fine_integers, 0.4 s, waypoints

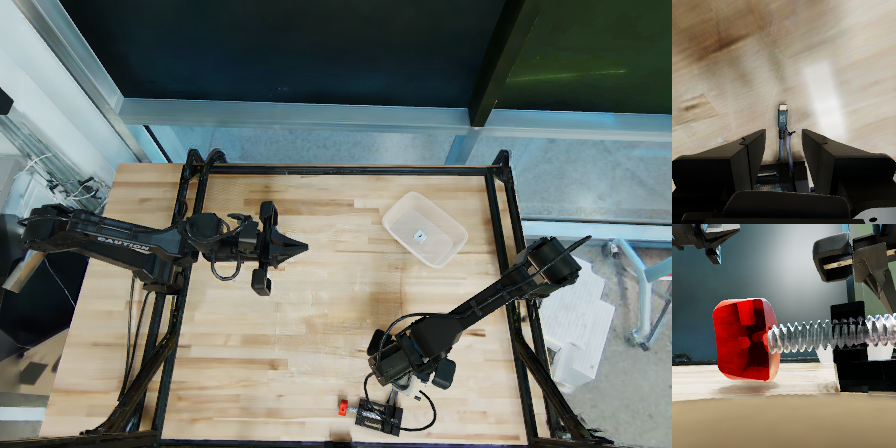R 318 196 58, 4 13 -99, -92 40 2, 32. Camera 470 299 1047, 1 -43 -90, -100 -1 -1
31774,19603,5784,-16675,25381,1298,3177

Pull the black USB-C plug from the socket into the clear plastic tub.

32119,20415,2938,-17100,25797,763,3188
